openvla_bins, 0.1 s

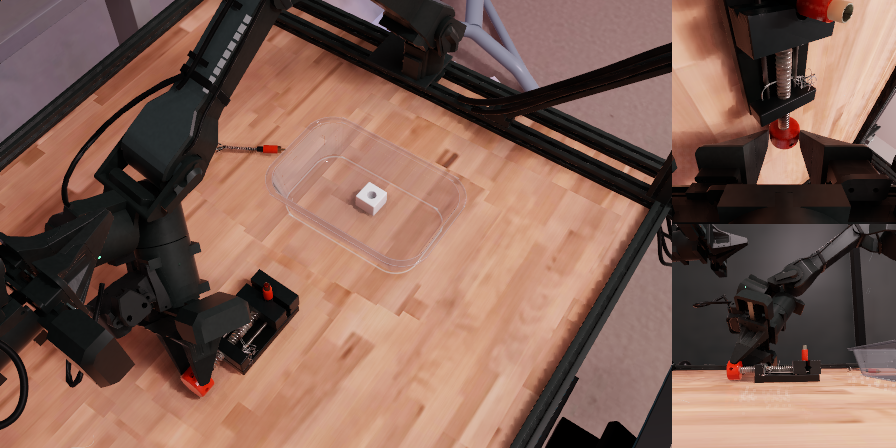R -148 152 757, 18 95 24, 65 7 -76, 32. Camera 740, 0 -56 -83

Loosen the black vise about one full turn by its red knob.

128 128 128 141 114 139 136
